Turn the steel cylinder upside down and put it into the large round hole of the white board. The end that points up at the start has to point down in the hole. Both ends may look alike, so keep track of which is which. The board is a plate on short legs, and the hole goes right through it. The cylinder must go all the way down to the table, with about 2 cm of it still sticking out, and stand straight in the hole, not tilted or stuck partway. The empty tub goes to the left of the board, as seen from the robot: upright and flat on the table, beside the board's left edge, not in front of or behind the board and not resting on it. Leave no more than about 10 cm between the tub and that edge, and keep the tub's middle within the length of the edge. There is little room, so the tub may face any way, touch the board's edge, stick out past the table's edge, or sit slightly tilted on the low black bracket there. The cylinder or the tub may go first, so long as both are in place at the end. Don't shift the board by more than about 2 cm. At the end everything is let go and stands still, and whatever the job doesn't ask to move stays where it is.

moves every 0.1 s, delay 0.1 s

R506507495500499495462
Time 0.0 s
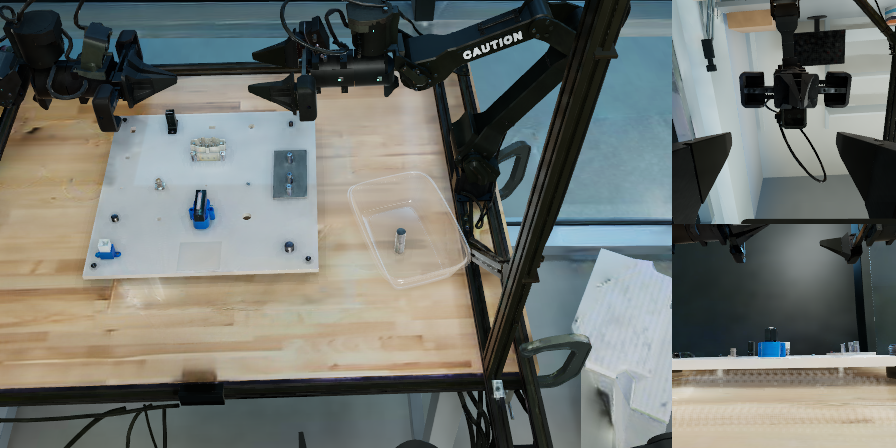C550 R470685479400503499501489401080

R513514491500499491462
R519520486501498487474
R522523485501498485492
R518519488501498487500
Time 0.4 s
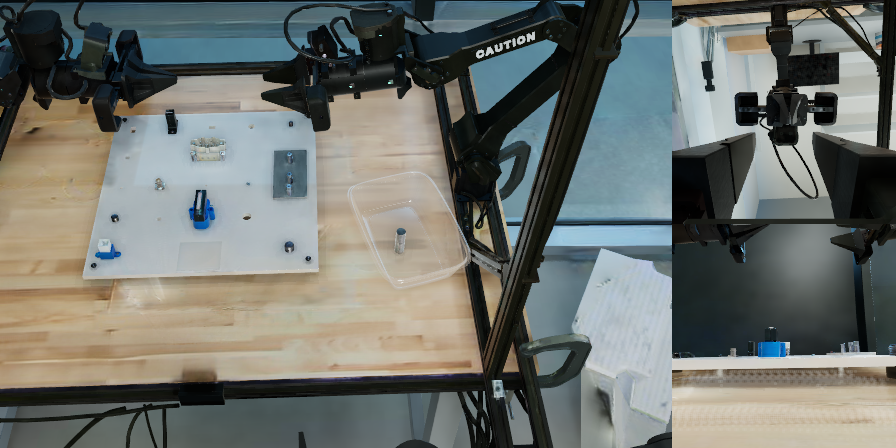C550 R475691474401516497502490401042

R518519488501499487500
R521522487501499485500
R517517489501499488500
R517517489501498487500
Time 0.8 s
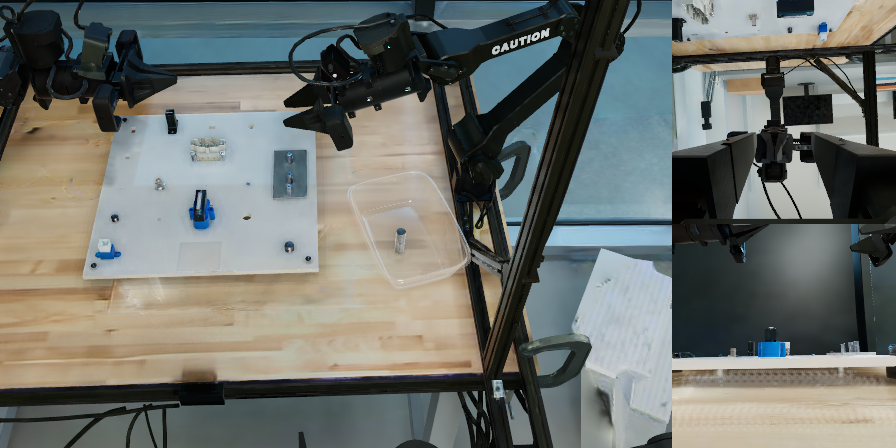C550 R483699469406535495502491400042

R520520486501498485500
R515515490501499489500
R515515490501499488500
R519519488501498484500
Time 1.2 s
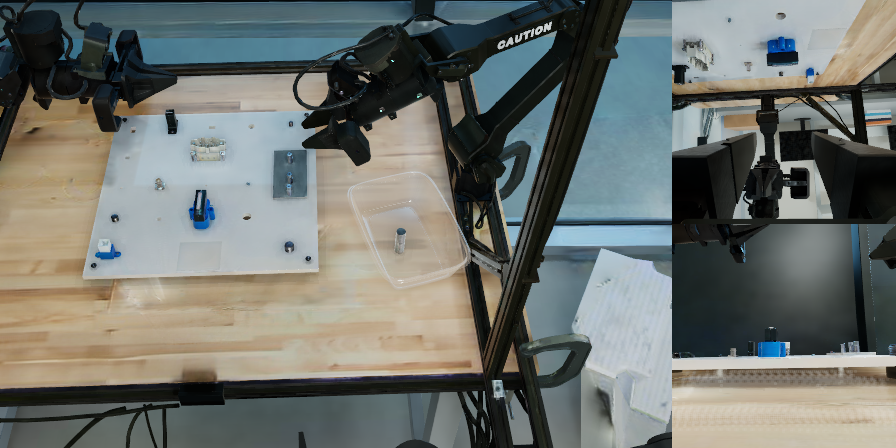C550 R490705464414550493502491400042

R524524485502497481500
R523523486502498481500
R521521486502498481500
R521520487502498481500
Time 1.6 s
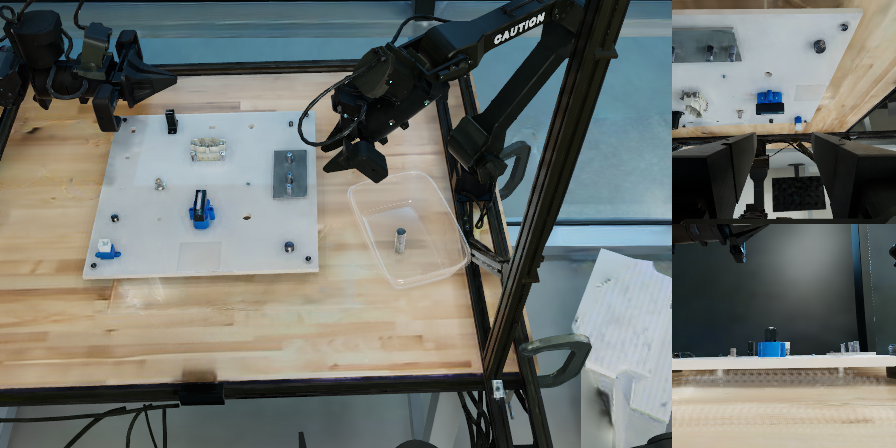C550 R498713459429570492504493400042

R521520487502498481500
R520519487502498480500
R519517489502498480500
R518517489502498481500
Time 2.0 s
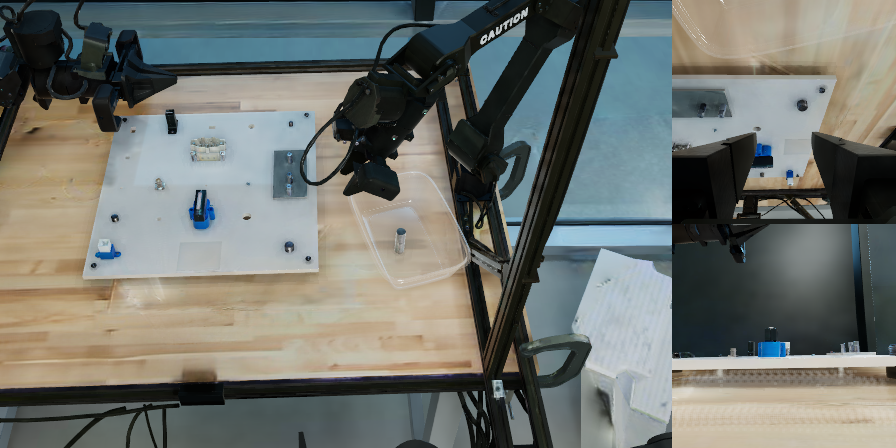C550 R506721454451587493504495400042

R517516490503498481500
R516515491503498481500
R516514492503498481500
R515513493502498481500
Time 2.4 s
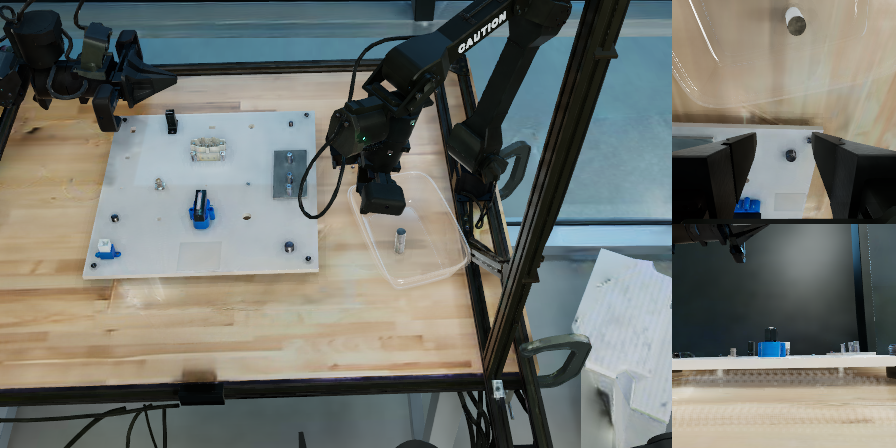C550 R513727450476597496506497400042

R513512494503498481500
R512511495503498481500
R512510496503498481500
R511510497503498482500
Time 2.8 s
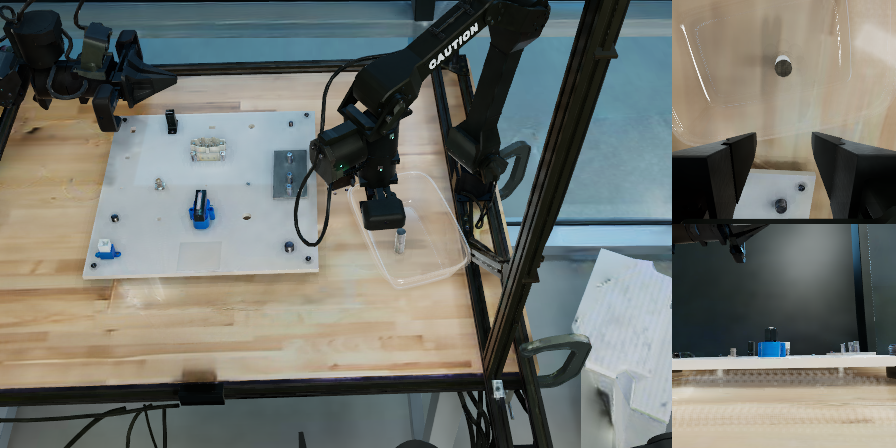C550 R517732448502600499507499400042

R507506498502499488500
R505505499502499489500
R505505499502499487500
R504505499502499488500
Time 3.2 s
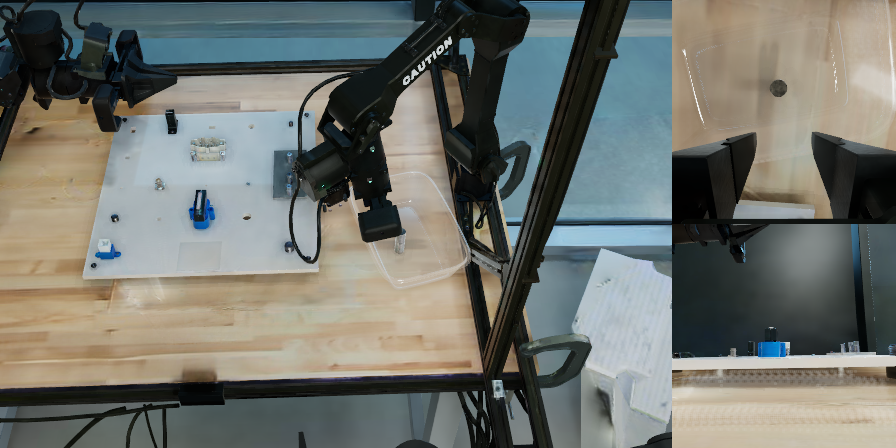C550 R520735447521598502508500400042

R505504500502498488500
R505504500502499487500
R505503500502499488500
R504503501502499489500
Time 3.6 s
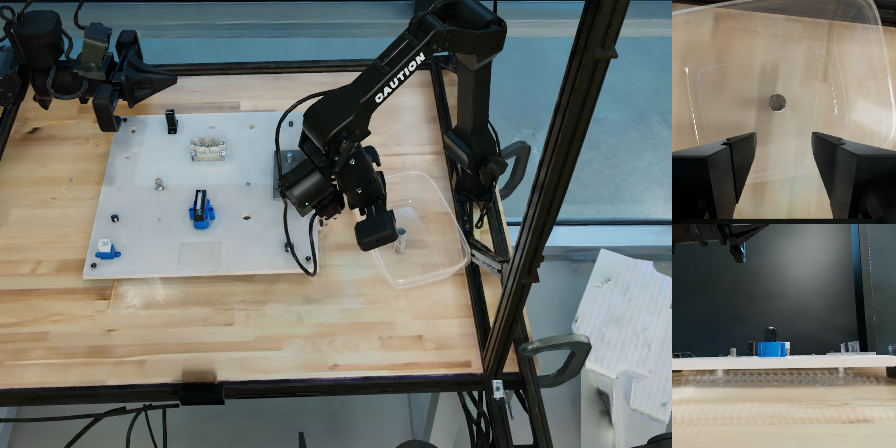C550 R521736446537593505510501401042

R503503501502499489500
R502502500501499493500
hold
hold
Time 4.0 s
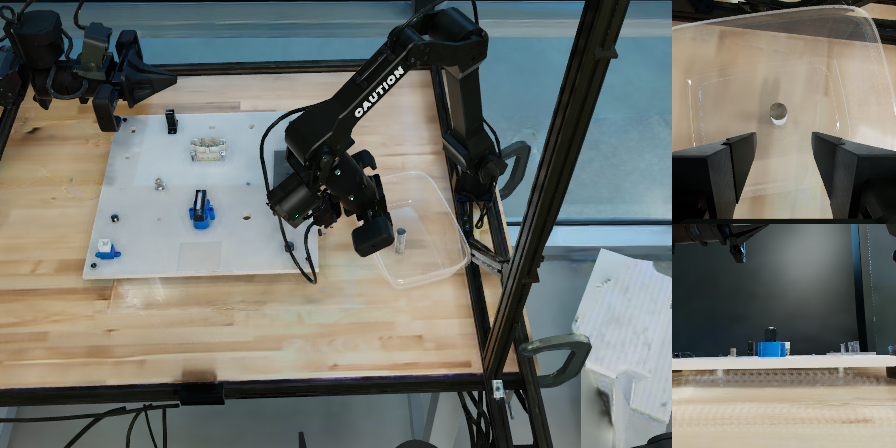C550 R522738447548587507512502401042

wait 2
R504505502
R507511503
R510514504501500499500
R508512503
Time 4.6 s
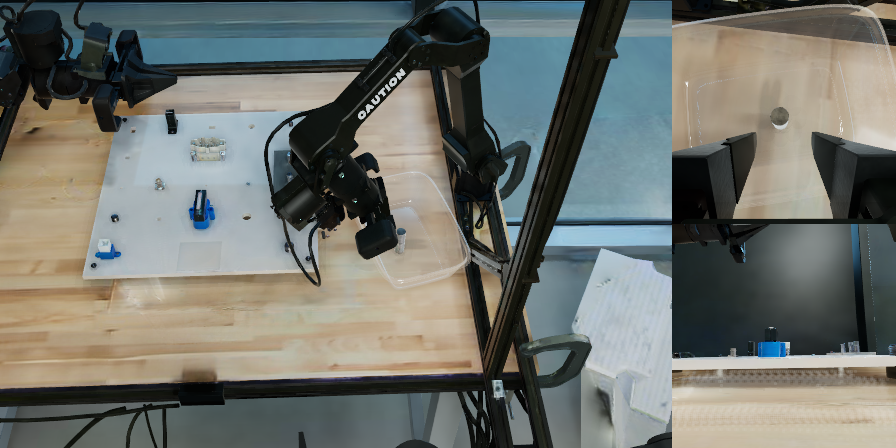C550 R524740447548587508512502401042

R507510503
R505507503
R504506502
R504505502
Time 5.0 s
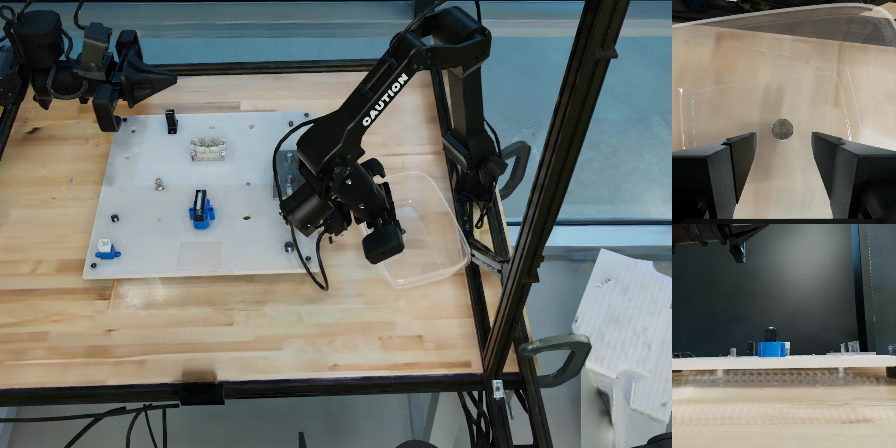C550 R526744448548587508512503401042

R504505501
R503504501
R502503501
R503503502
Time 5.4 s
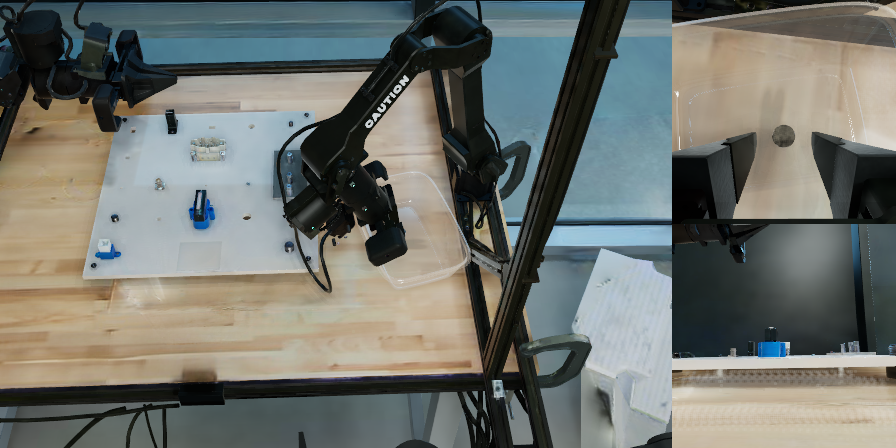C550 R528746449548587508512503401042

R503504502
R502503501501500500460
R501501500501500500460
R500500500500500500471
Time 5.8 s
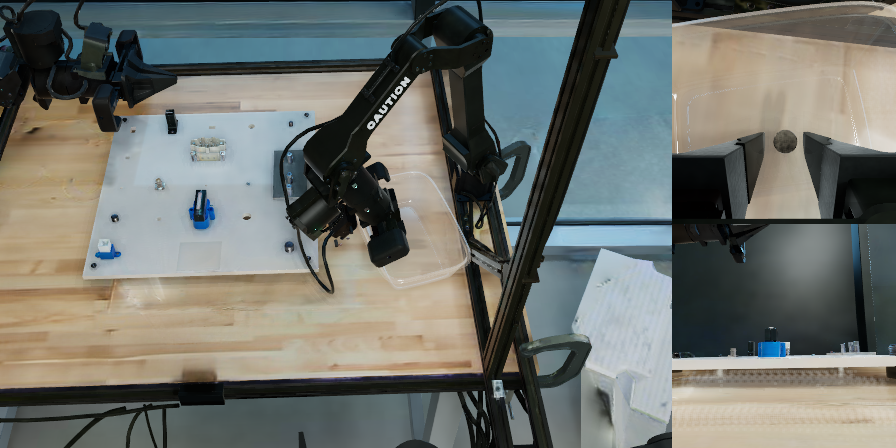C550 R528747449548587508512503401022

R500500500500500500485
R501499500500500500485
R501499500500500500485
R500500501
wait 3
R501491500
R500483500
R500471503500497503490
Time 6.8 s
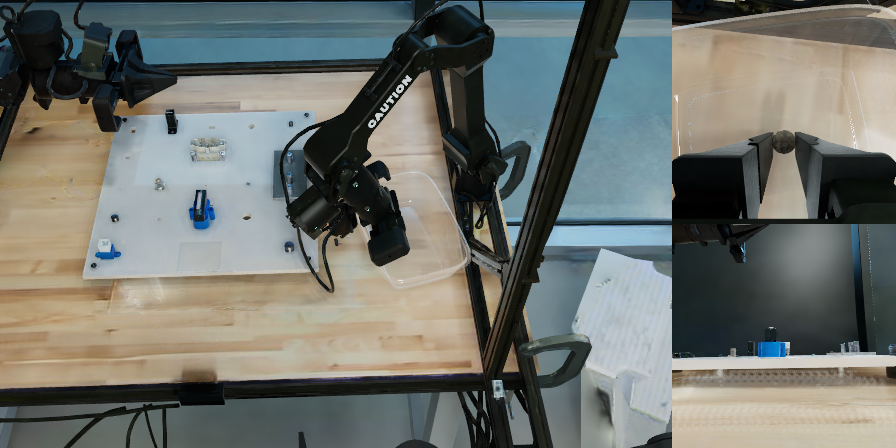C550 R528745449548587508512503401015

R500464505499494507490
R499464516498491511490
R498468525497488513490
R498479532496488514490
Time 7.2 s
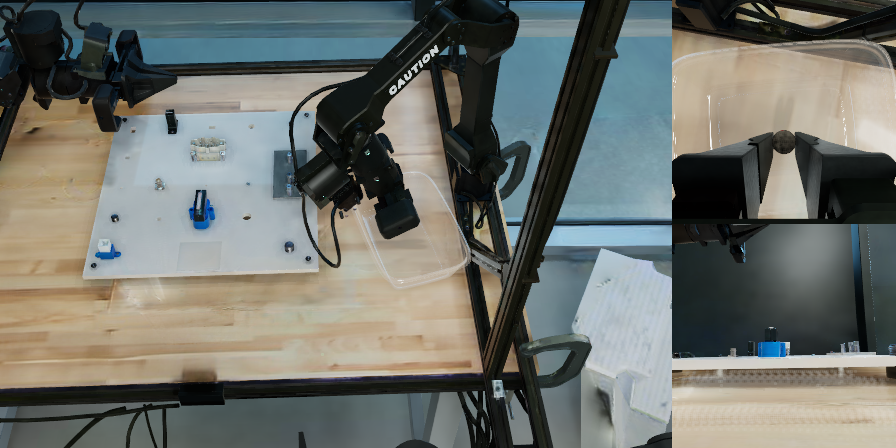C550 R528732453537592510520502402015

R498488536496489513490
R500495526497493509490
R499498525496492509490
R498501530495490511490
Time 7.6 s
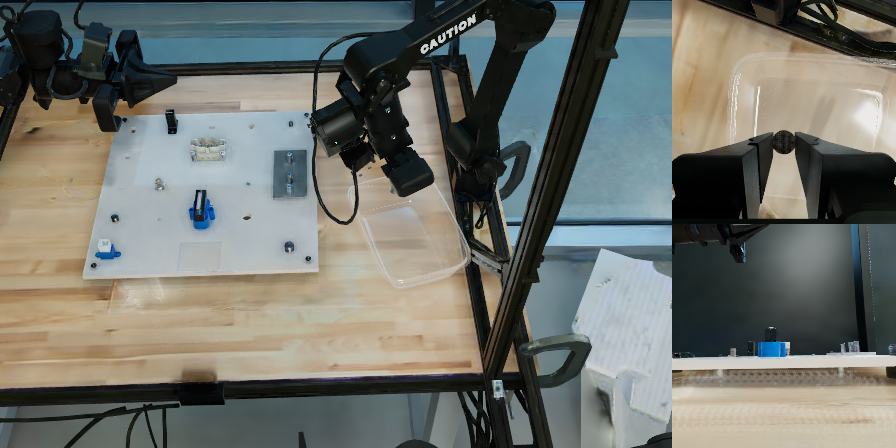C550 R528726465521597509533502406015

R499501524497492508490
R498501524496491508490
R498501530494490511490
R498501535492488513490
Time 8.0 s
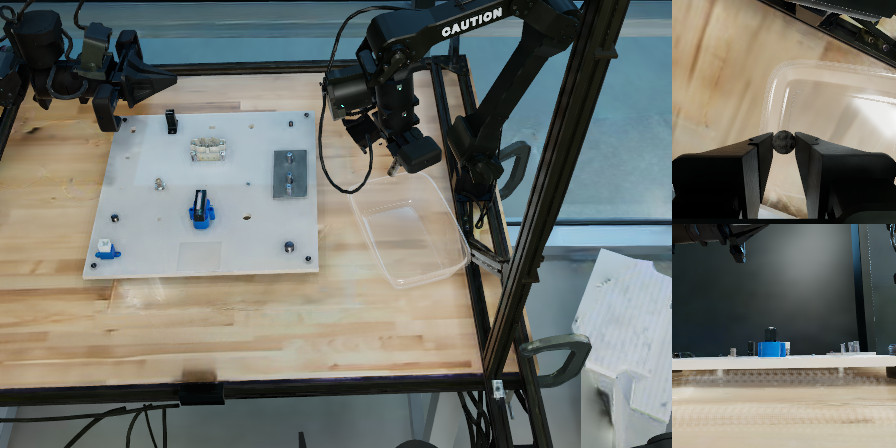C550 R528727477507600505543501410015

R498500534492487513490
R498500532491488512490
R498500532491487512490
R498500530490487512490
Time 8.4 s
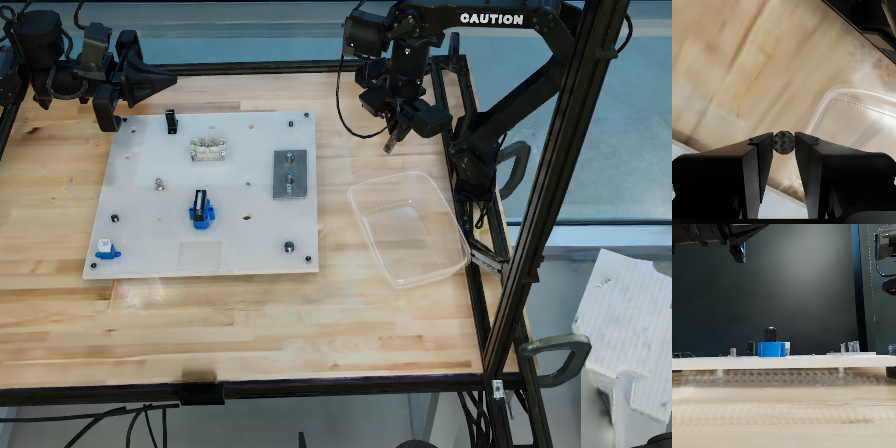C550 R527727491490599493558500419015

R499499528489487511490
R499499527489487510490
R498498526488488510490
R498500525488488510490
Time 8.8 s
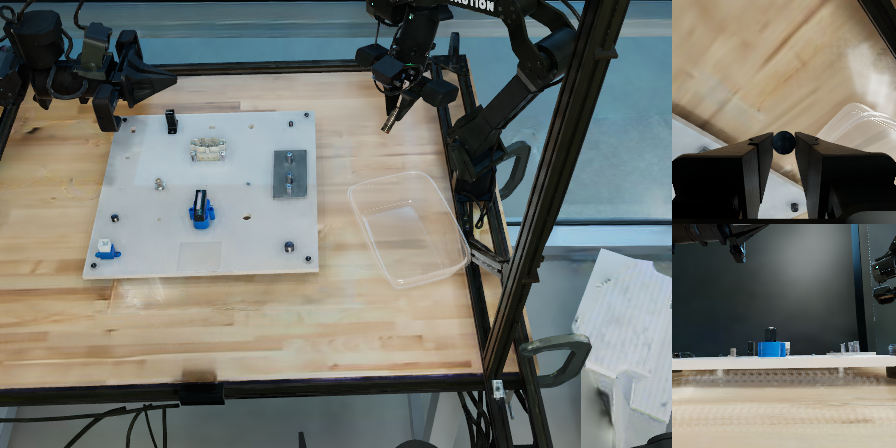C550 R527727503478594475572499431015

R499502524488487510490
R499505522488487509490
R499508521487488508490
R499511516486488507490
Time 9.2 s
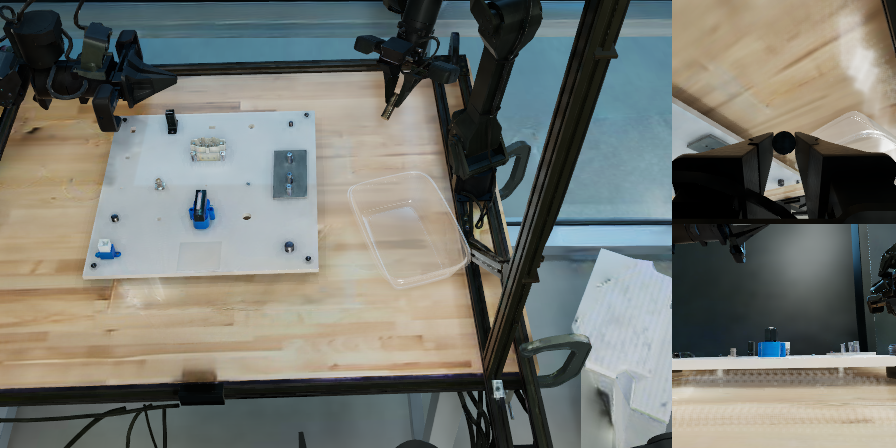C550 R526729513473585455583498445015

R499512514486488507490
R500514510489489506490
R500515509491492505490
R500516506495496502490
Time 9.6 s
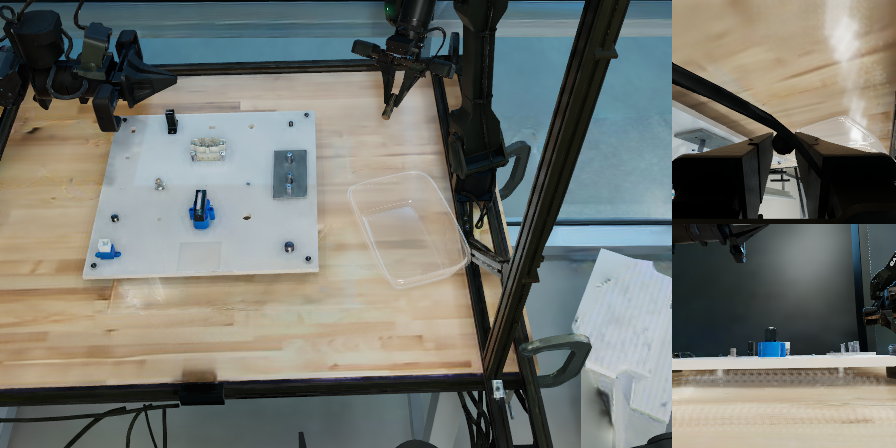C550 R526735518474573437591497459015

R500517505
R499516503
R500516502
R500514500
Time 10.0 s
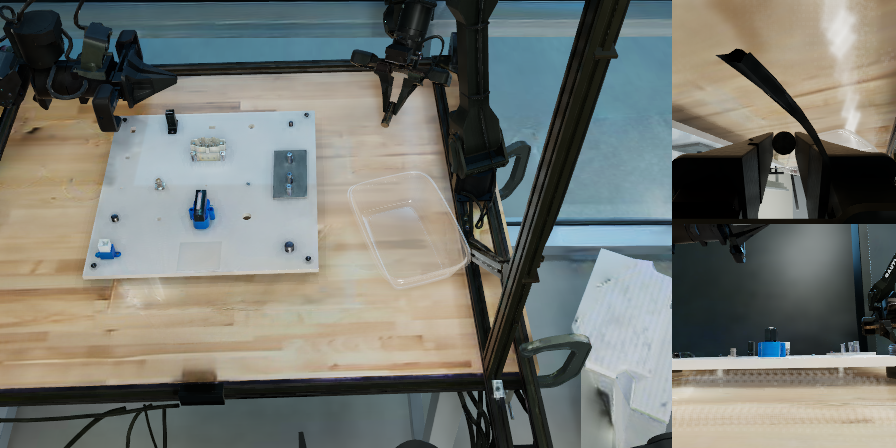C550 R526742520475571434592497461015

R500513500
R500512500
R500511500
R500507500
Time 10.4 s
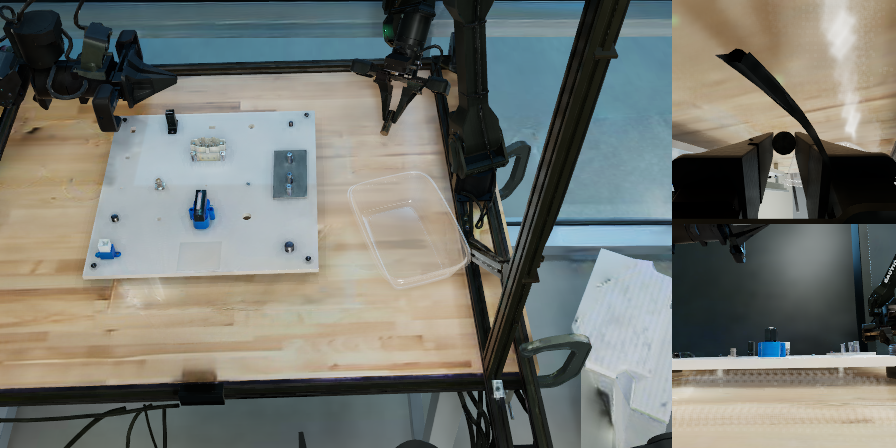C550 R526747520475571434592497461015

R500505500
R500506499
R500505500
R500505500
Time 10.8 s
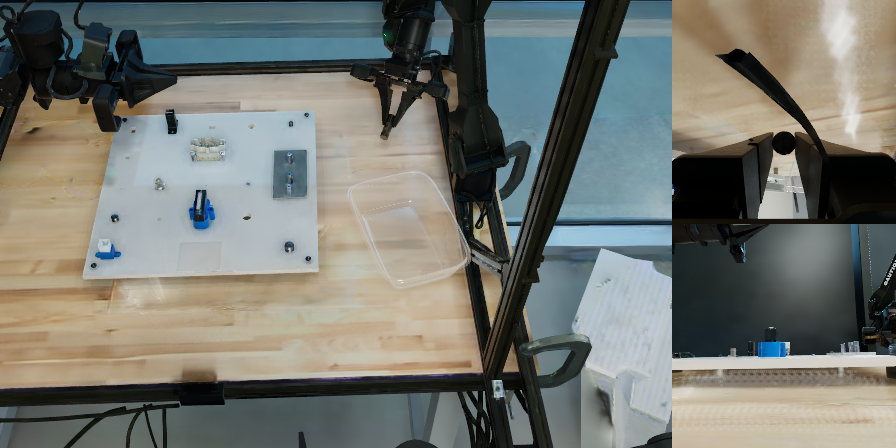C550 R526749520475571434592497461015

R500505500
R500504500
R500503499
R500504499
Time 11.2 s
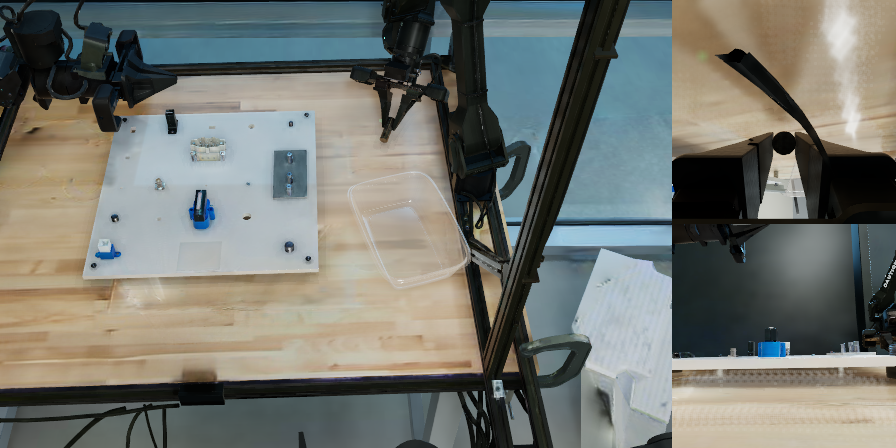C550 R526751520475571434592497461015

R500503500
hold
hold
hold
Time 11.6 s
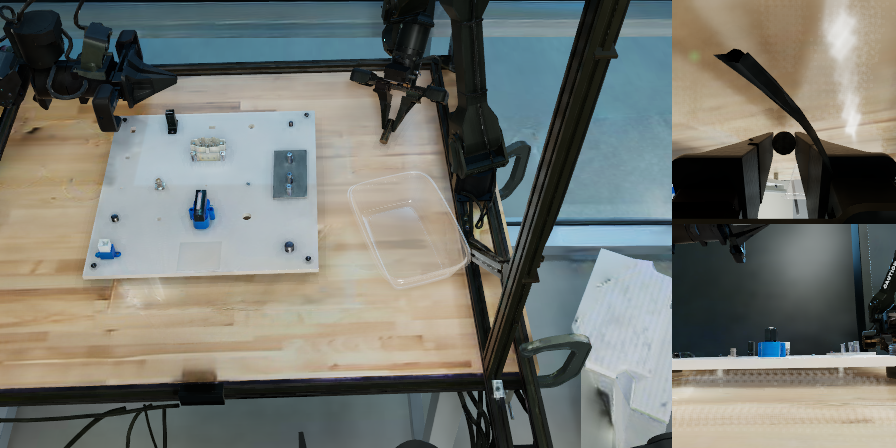C550 R526752520475571434592497461015

hold
R500502500
R500503499
R500504499
R500505500
R500505500
R500504500
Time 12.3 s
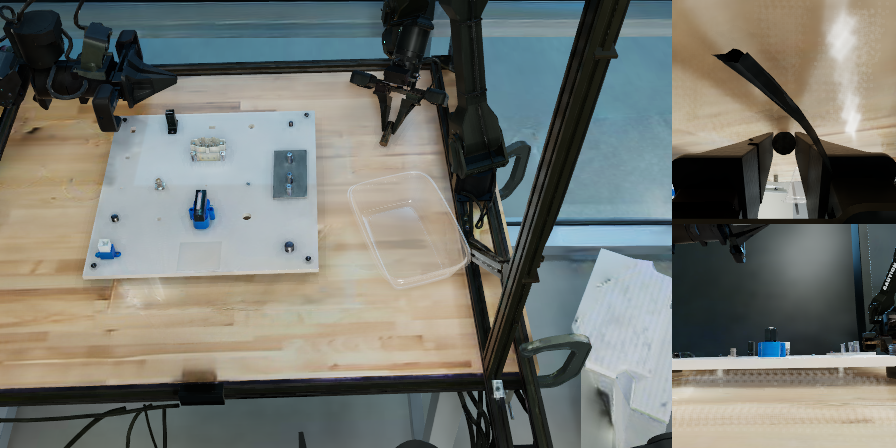C550 R526753520475571434592497461015

R500500500
R500500500
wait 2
R500501500500500500514
R500501500500500500511
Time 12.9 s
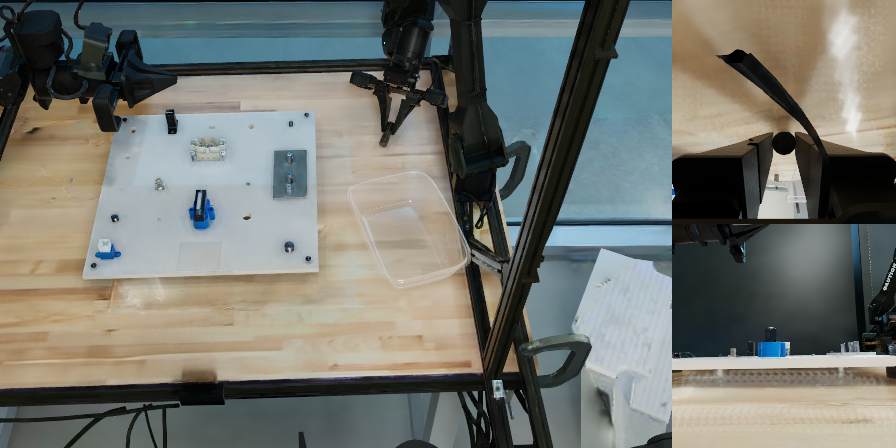C550 R526753520474571434592497461016

R500500500500500500509
hold
hold
hold
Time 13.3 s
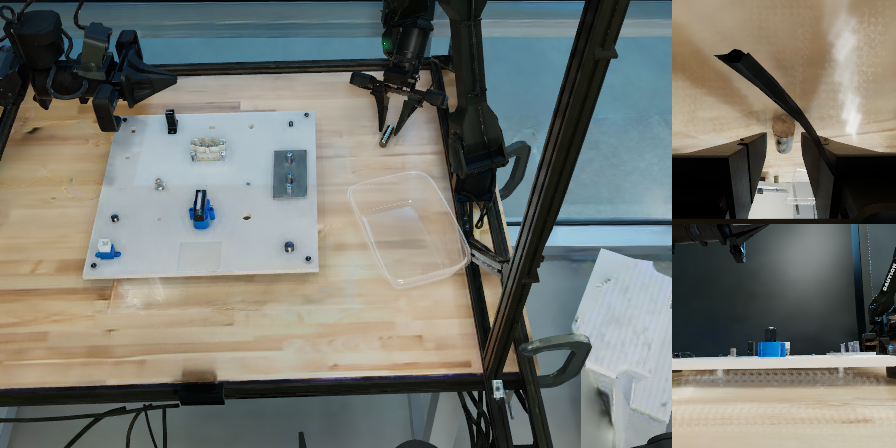C550 R526754520474571434592497461025

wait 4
R500500499504500498500
R500500499509500497500
R500501499514500495500
R500503499517500494500
R500503498519501493500
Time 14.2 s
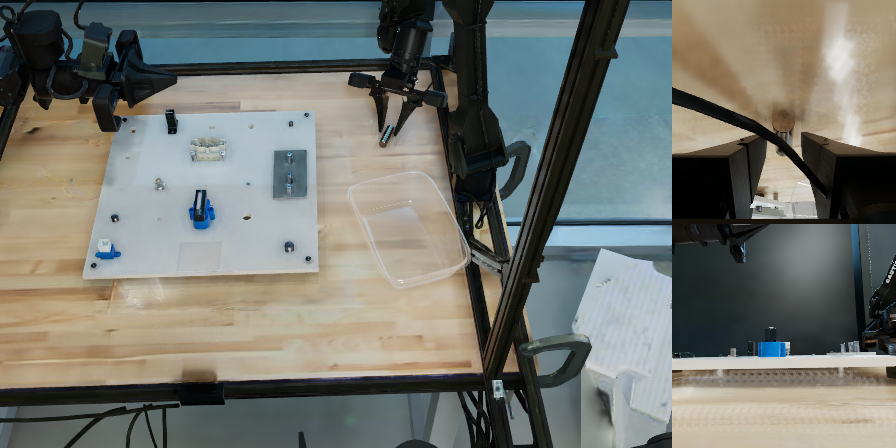C550 R526754520478581445592498461025

R500502498519501493500
R499501499519500493500
R499501500519500493500
R500502499519501493500
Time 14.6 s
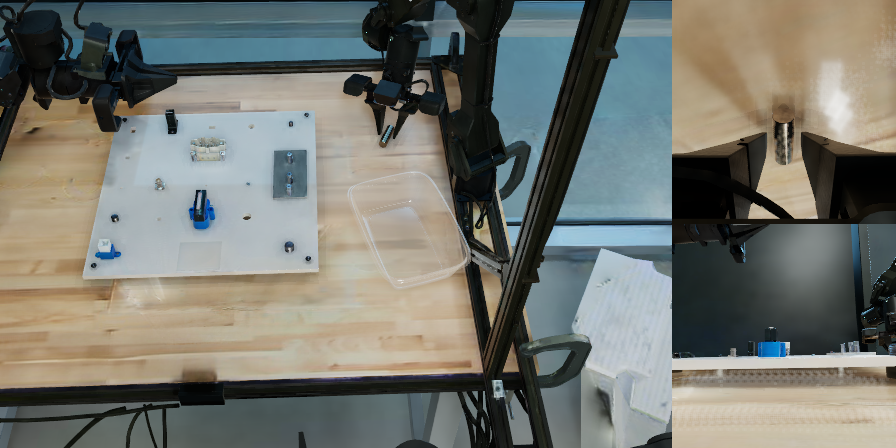C550 R525754519487594468592499460025

R500502499519501493500
R499501500519500493500
R500500500518500493500
R500500499518500494500
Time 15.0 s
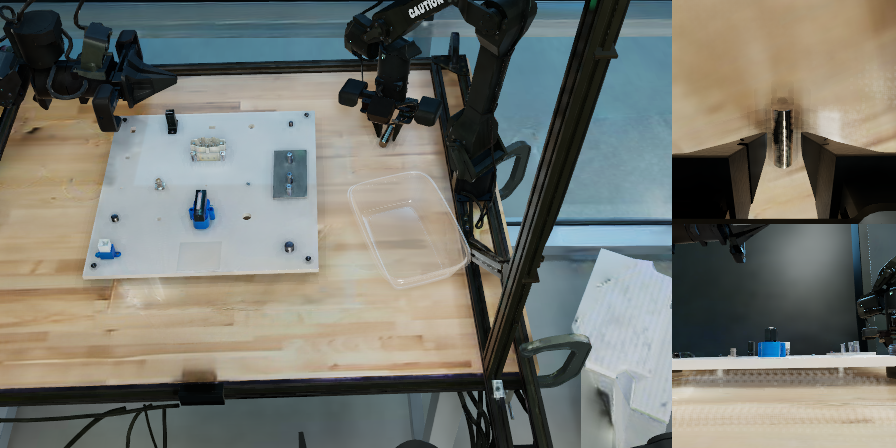C550 R525754518498600493592500460025

R500500499519501493500
R500500499519501493500
R500500500519501493500
R500500499519500493500
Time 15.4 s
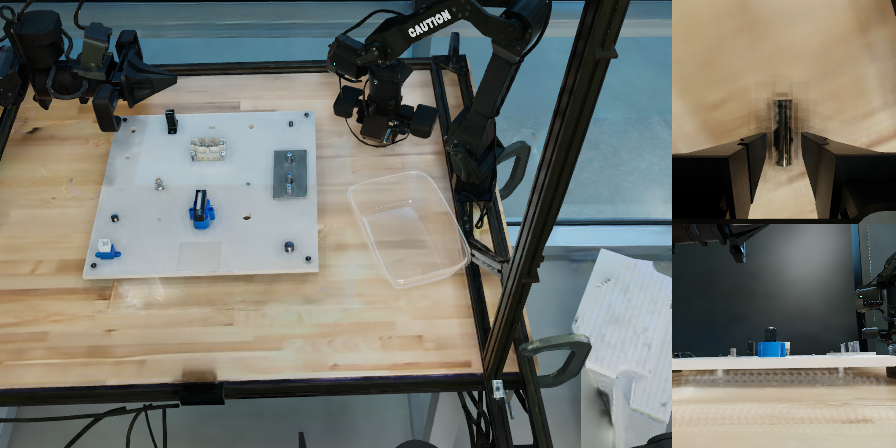C550 R525754517507598519591501459025

R499499499519500493500
R500499499518500493500
R500498499518501494500
R500498499519500494500
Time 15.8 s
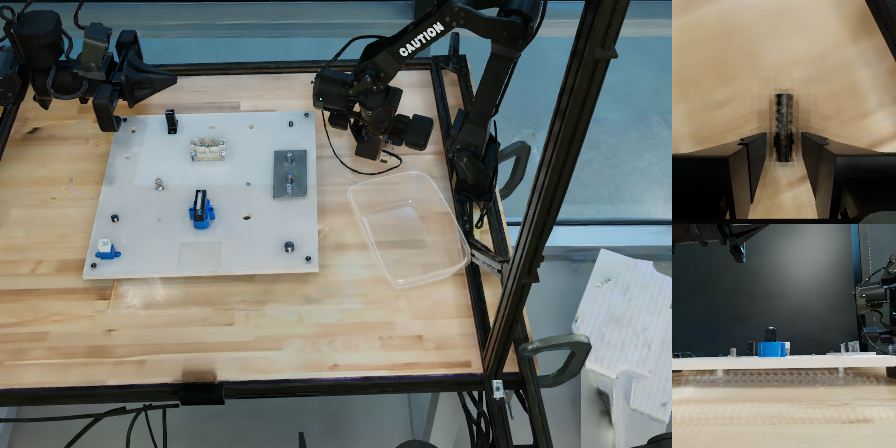C550 R524753516516589543592503460025

R500499498519500493500
R500499498516500494500
R499498498512500495500
R499499499506501498500
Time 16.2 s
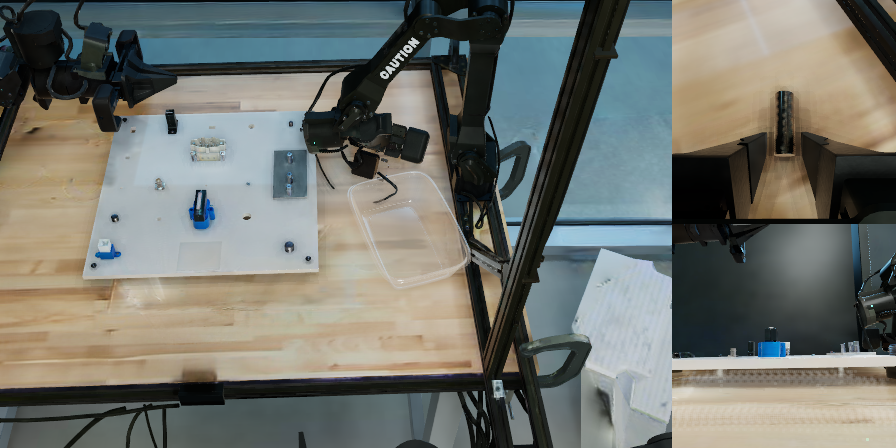C550 R523753515523574563592505461025

hold
hold
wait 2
R501501501
R501502501
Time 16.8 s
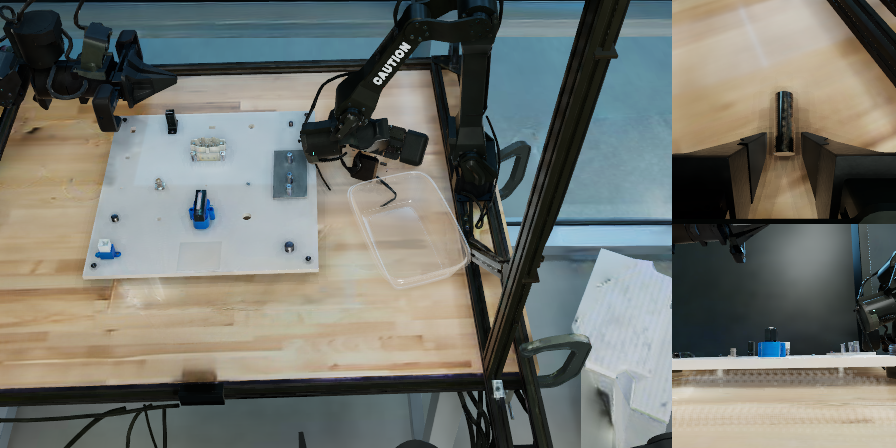C550 R523753515524572565592505461025

R501504501
R501504500
R500504500
R500503500
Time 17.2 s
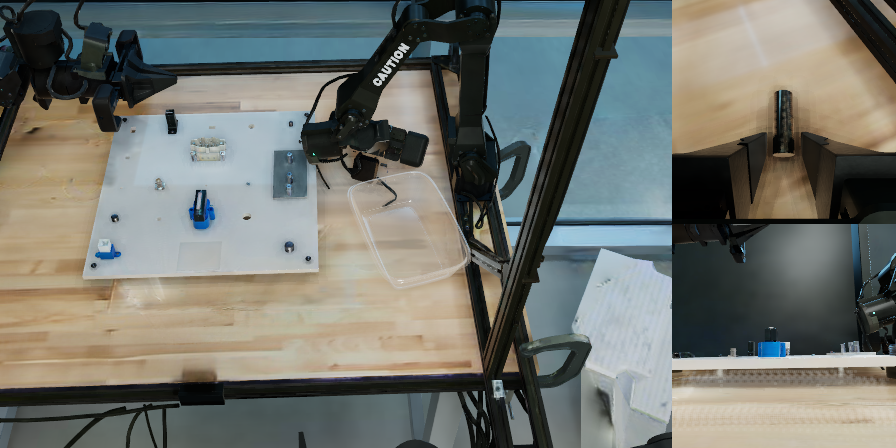C550 R524754515524571566592505461025

R500500500
R500500500
hold
hold
R500501500500500500474
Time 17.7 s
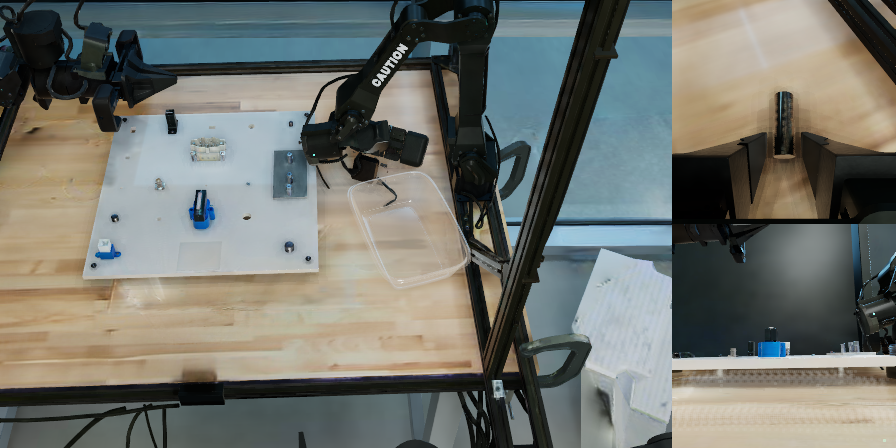C550 R524754515525571566592504461025

R500501500500500500474
R500501499500500500485
R500501499500500500485
R501501500499500500485
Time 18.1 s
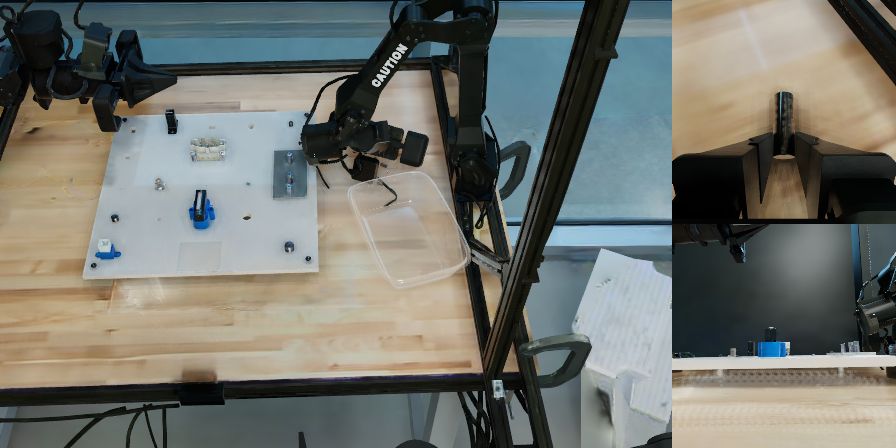C550 R524754515525570567592504461015

R500500500
hold
hold
hold
